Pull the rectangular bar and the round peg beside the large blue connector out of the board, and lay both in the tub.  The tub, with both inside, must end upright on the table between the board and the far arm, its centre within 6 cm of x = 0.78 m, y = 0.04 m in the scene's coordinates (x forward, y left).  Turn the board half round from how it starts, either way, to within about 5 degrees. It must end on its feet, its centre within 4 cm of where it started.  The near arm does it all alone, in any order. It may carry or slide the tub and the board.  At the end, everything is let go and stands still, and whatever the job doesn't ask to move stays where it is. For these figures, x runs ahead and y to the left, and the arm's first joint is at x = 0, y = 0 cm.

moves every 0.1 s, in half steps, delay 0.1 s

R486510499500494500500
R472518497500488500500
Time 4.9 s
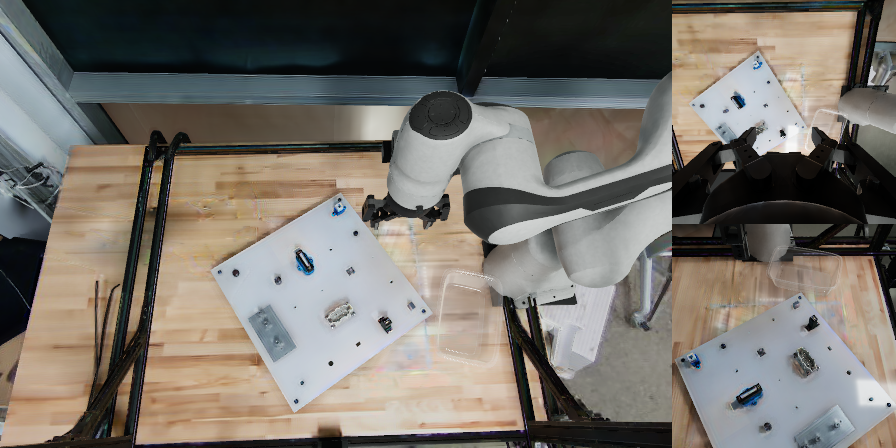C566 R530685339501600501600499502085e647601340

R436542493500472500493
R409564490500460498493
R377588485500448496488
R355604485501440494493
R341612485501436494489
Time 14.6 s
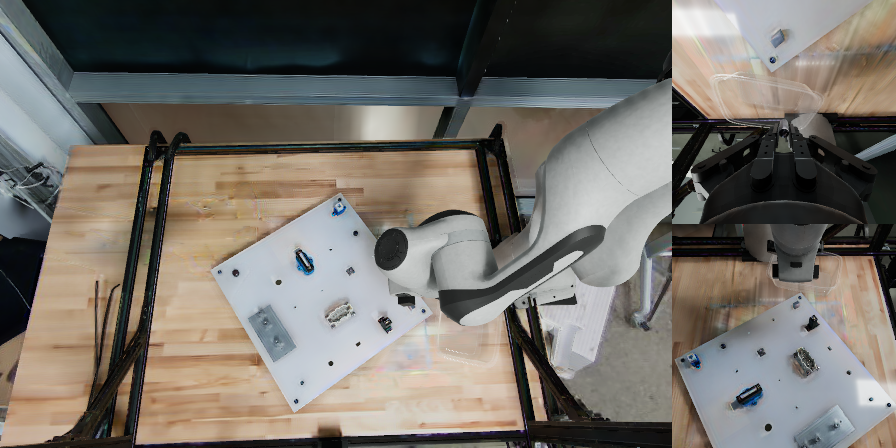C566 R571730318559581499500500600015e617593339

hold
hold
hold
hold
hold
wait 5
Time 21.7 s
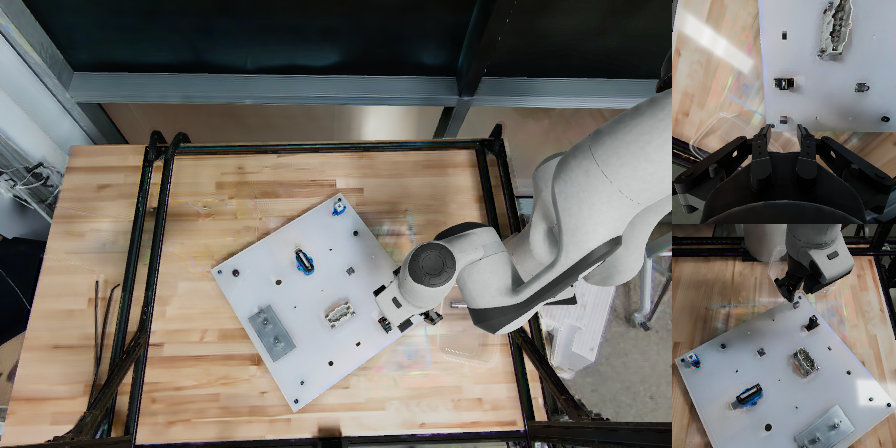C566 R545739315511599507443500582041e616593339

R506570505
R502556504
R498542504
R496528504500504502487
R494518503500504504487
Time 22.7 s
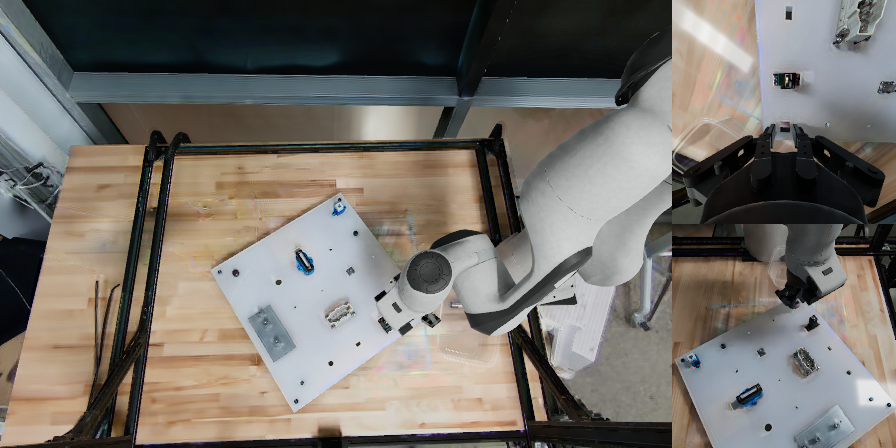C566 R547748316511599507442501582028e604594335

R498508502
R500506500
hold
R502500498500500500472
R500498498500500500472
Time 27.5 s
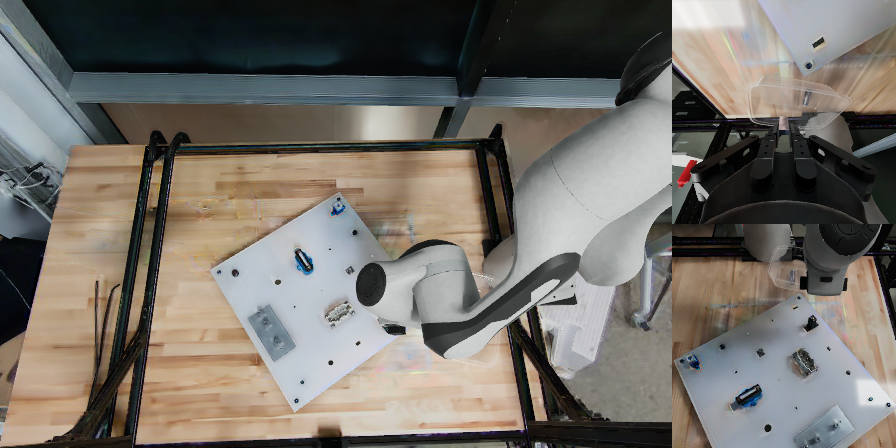C566 R568730303564576498502500600016e603594334

R531576495500498502490
R537596494
R541604496502496502490
R530590497
R520574498
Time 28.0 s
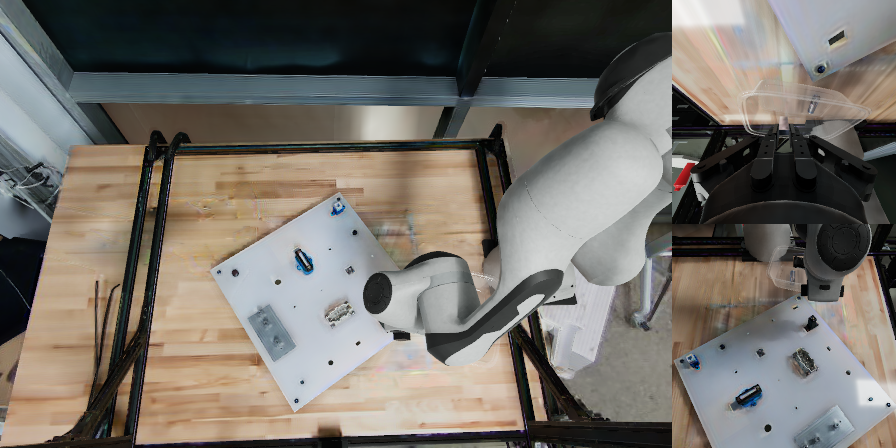C566 R573742302565576498502501600016e596595331

R508548499
R502530498
R498516498499498506520
R496510496499498506520
R496508496499498506520
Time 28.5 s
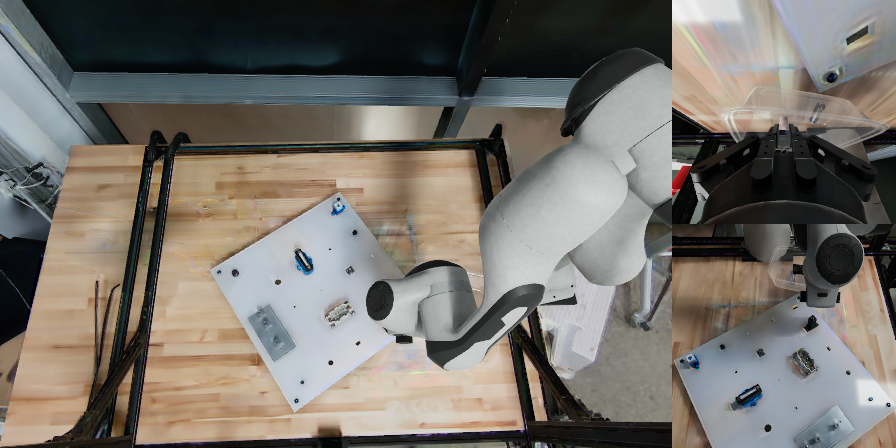C566 R575748303566575499501500600020e589597328

R496508496499498506512
R498506498
R502506500
R504504502
R504502504
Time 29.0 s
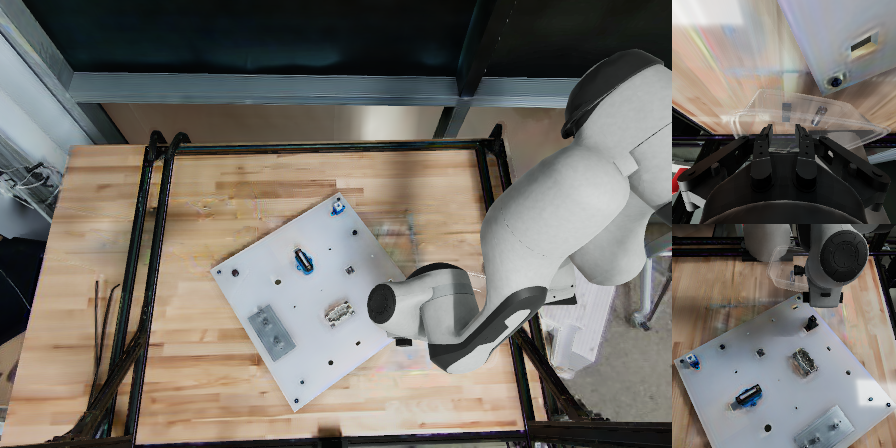C566 R574749301564577500500500600036e589597328

R504502504
R502500504
hold
hold
R494484501497496506500
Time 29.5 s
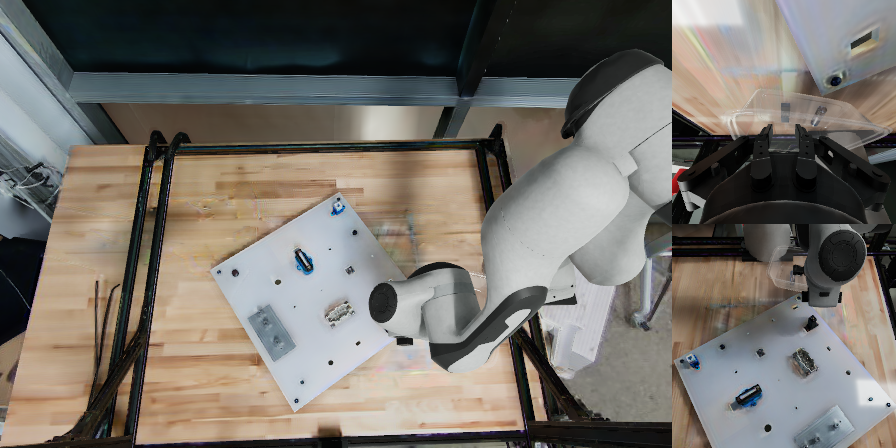C566 R575749302564577500500500600036e589597328

R488468503493490509500
R469432507486474523508
R457400512479462532508
R434390519478442536511
R419392526478426536506
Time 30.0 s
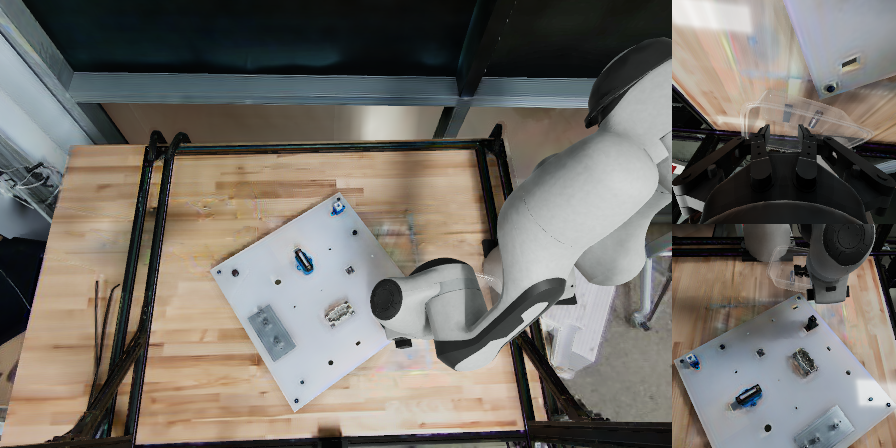C566 R569743301556583500488508599045e597595331

R407420528485414533509
R401448528489408527505
R393470523492406521508
R385486518492406519505
R378492513490406517508
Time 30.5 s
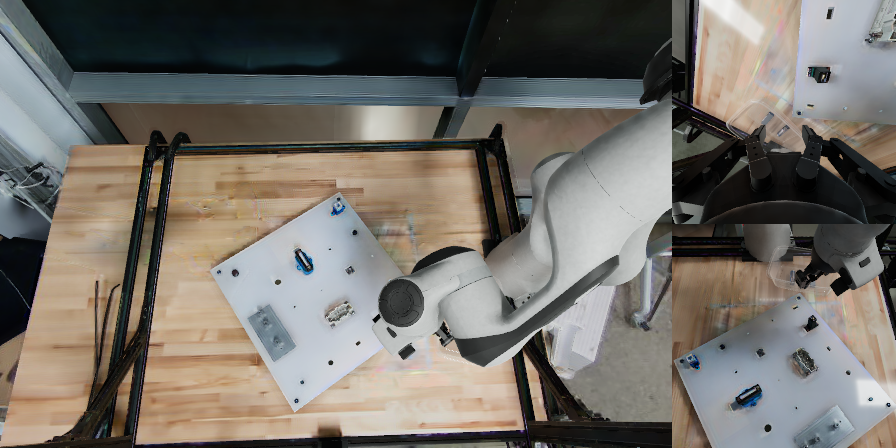C566 R551732306533593514437510577059e611593336

R376496513490406517505
R372498517487406513508
R369498518485406512505
R369498520483406508508
R369498520483406508505
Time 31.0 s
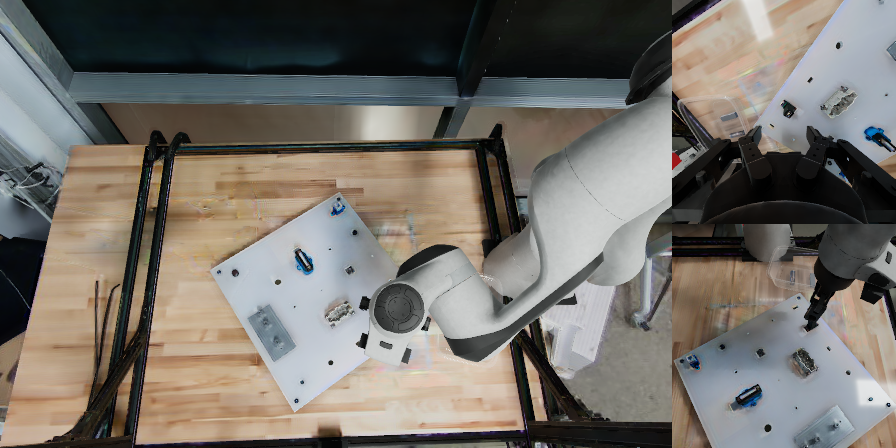C566 R530731307511598517404506527070e606594335

R373504519481406506509
R380510517481406504500
R398524513482410500507
R417538509482416496500
R441544504486432497500
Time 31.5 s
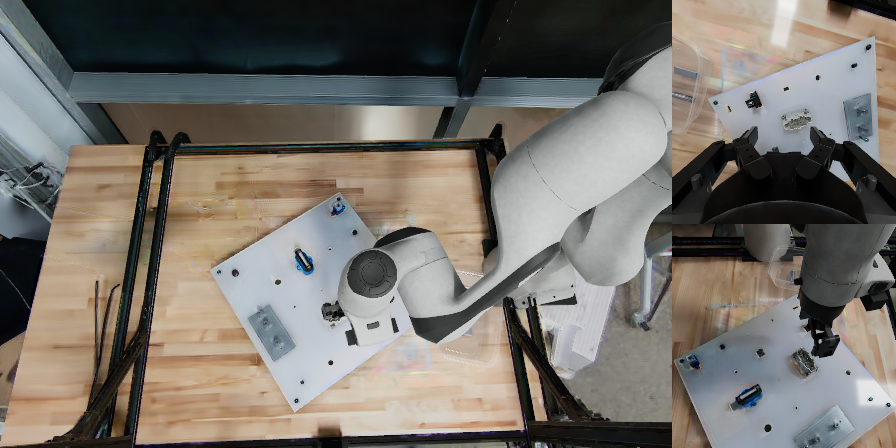C566 R511732310499600506405501468082e597595335

R460544502490448495500
R474530501494468497500
R480516500498482498500
R482504500500492500500
R484498500
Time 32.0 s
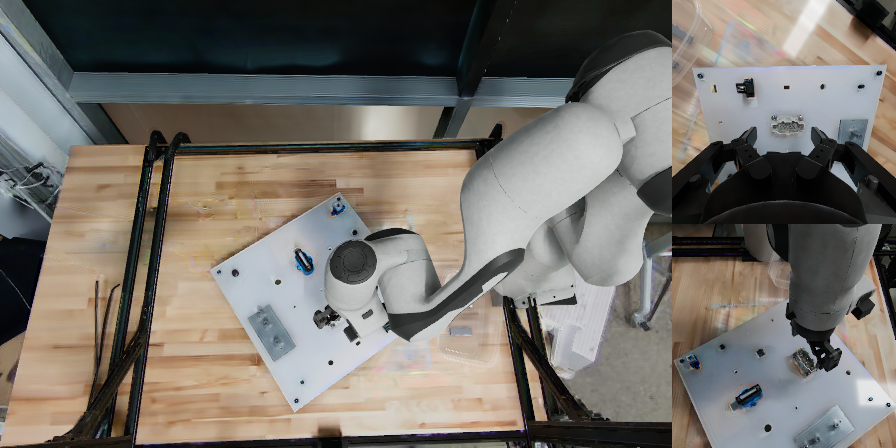C566 R507738310500600500417500445083e589597333

R484498500
R486498501
R488500501
R492502501
R496502500
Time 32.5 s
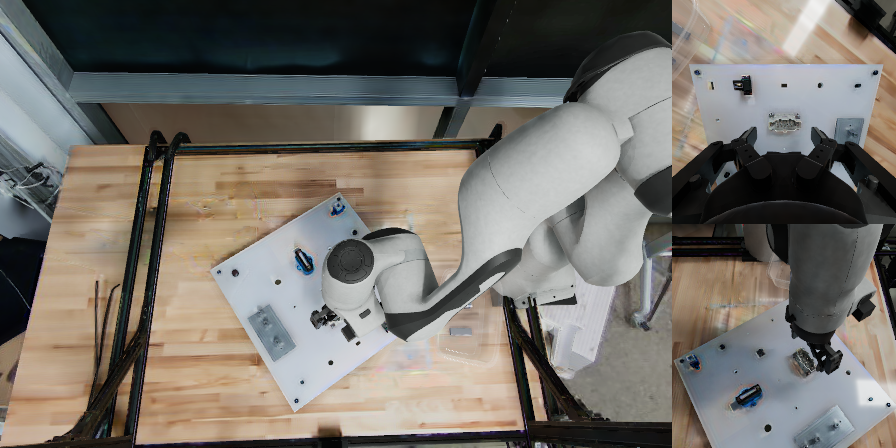C566 R505737310499600500417499444083e588597333

hold
hold
hold
R504498500
R504498502
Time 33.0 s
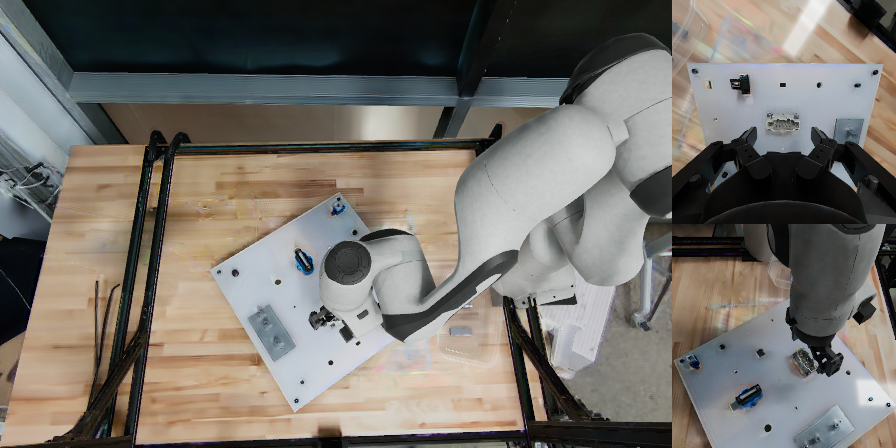C566 R504738310499600500418500443083e587597333

R504498502
R504498502
R504498502
R504498502
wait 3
R500512502
R500526502
R500546504
R498566504
R496570504
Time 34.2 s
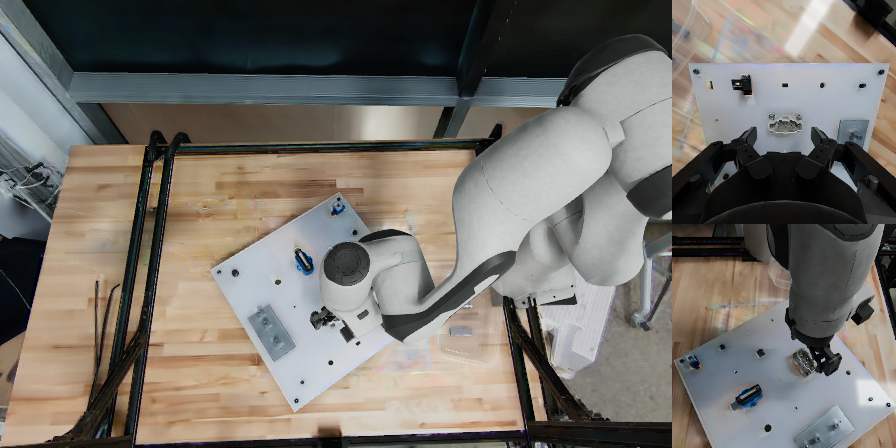C566 R505740311501600501418501443083e586598332

R494568501
R492552501
R490538501
R488522499498498504490
R486514499498498504490e481508508
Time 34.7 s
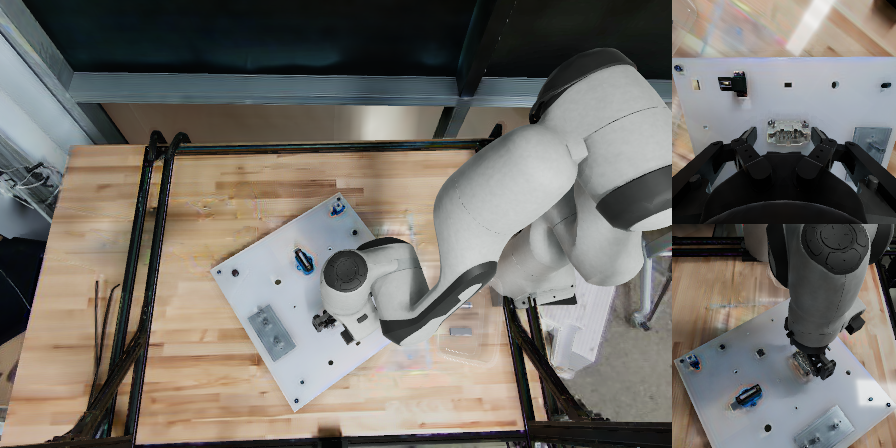C566 R506749311502600501418503443082e579601330

R486508499497498506493e485506508
R490510501
R490510501
R492510497
R494510495
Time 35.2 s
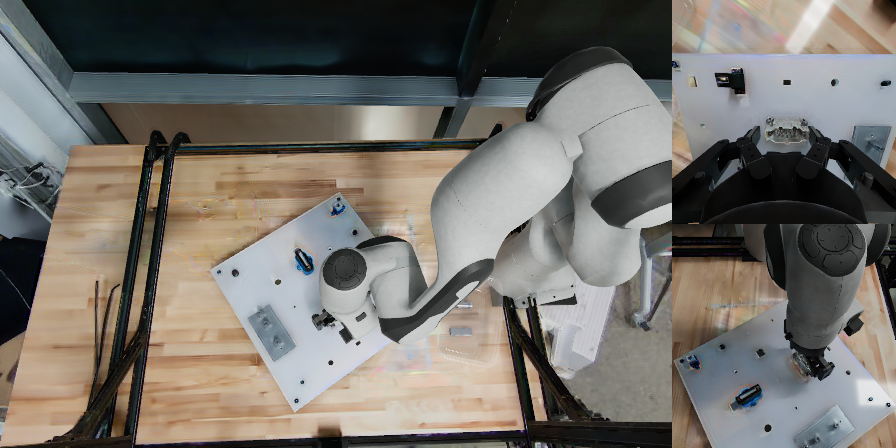C566 R505749311501600501418501443073e578601331

R496508496
R498504498
hold
R500498500500502500460
R500498500500502500460
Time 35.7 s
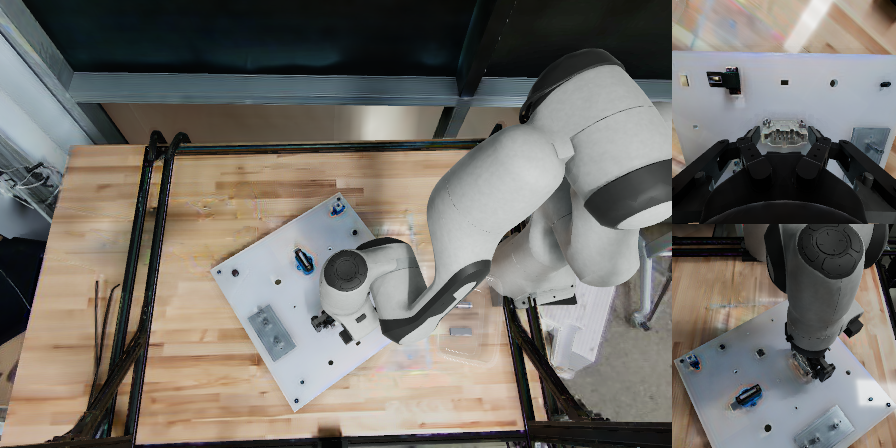C566 R504751311500600500418500442072e577602331

R500498500500502500460
R502498500500502500460
R502498500500502500460
R502498500500502500460
hold
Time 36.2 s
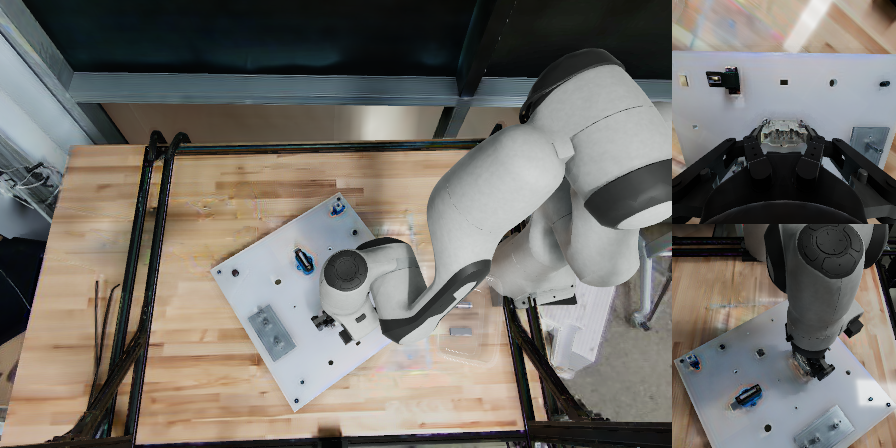C566 R504750311500600500418500442061e577601331

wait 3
R502486500
R502474500
R502462500
R502450500
R502450500
R502450500
R502450500
R502450500
R500452500
R498458500
R494466497
R494476497
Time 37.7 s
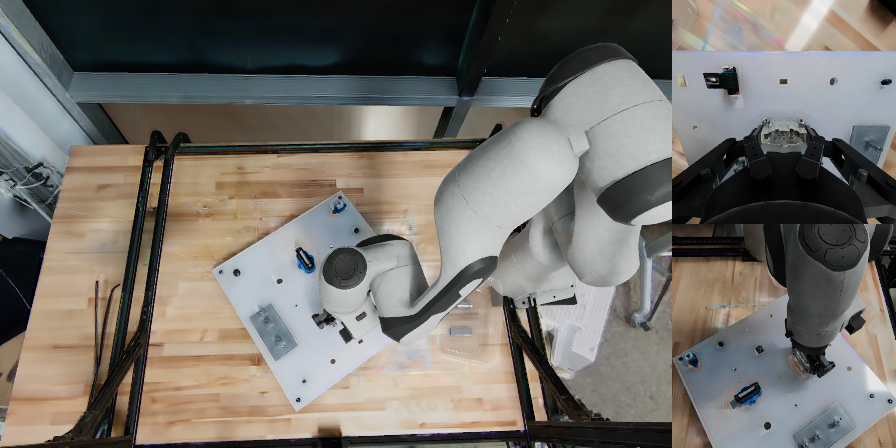C566 R505746311501600501418501443061e580600332

R496488498
R496498496
R496504496
R494504497
R494504497
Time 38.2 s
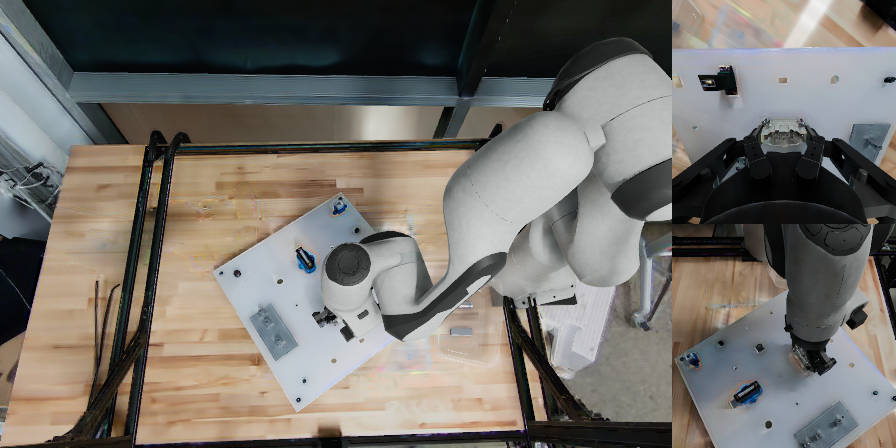C566 R505744311500600500417500444061e583599333

R494504497
R494504497
R494504497
R494504497
R494504497
R494504497
R492508499500500500490
R492512501500502500490
R487512505500510500490
R485510508500518498490
R476510516500530498490
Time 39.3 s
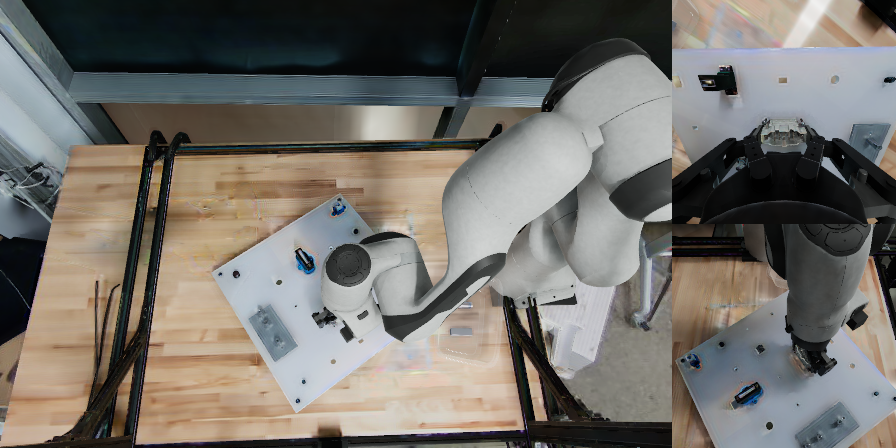C566 R505744311499600500417500444061e582599333

R470508521500540498490
R463508530500554498490
R460508536500564498490
R458508540500568498490
R458506540500570496490
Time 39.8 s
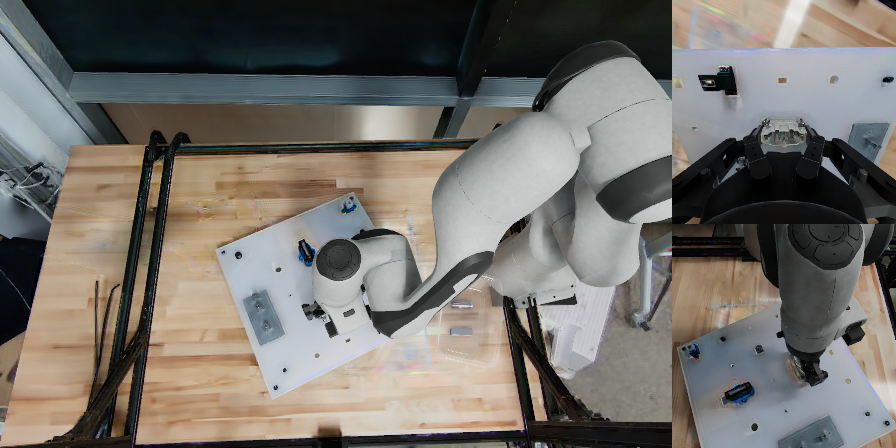C566 R500744314499600500408499462061e580600333

R458506538500570496490
R458504536500570496490
R458504534500570496490
R458502532500570496490
R460502532501570494490
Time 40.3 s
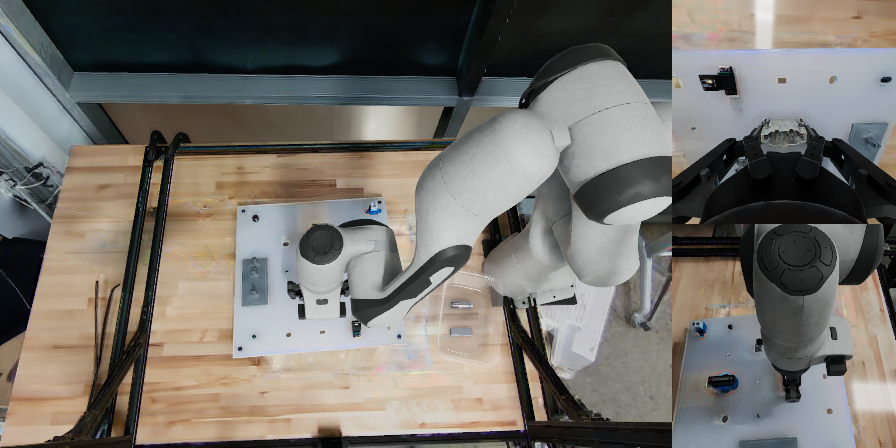C566 R492745320498600500400498498061e575602333

R461504530501570494490
R463504530501570494490
R463504530501570494490
R465506530501570494490
R467506531501570494490
